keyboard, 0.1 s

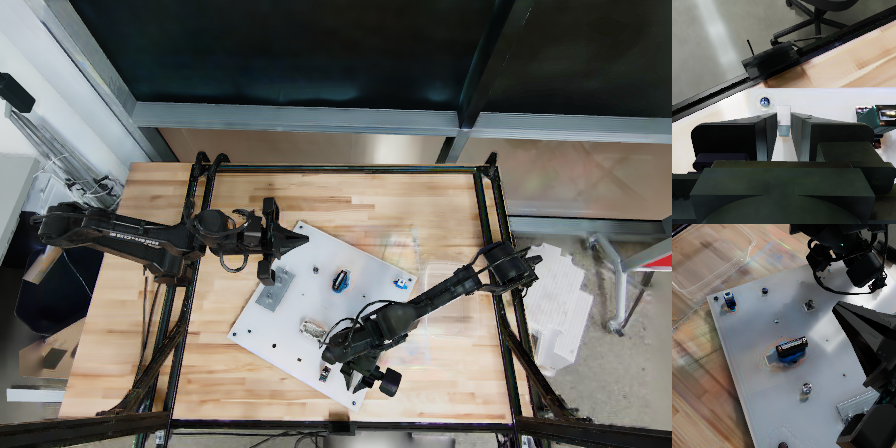R 35 977 16, -27 74 -61, -89 5 45, 10. Camera 1037, 0 91 42, 100 0 0

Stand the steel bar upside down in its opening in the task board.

> d2 f2 j1 x10
